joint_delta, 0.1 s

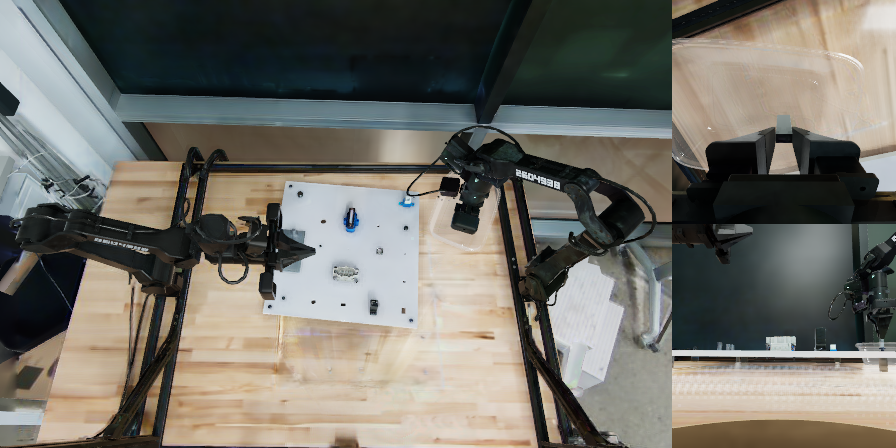R joints -49 89 58 -60 0 -30, 164 -189 89, -2 1 -100, 32 95 1, 16. Camera 483 297 1044, 1 -42 -91, -100 -2 0

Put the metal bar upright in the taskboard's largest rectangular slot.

R531468566407496523484
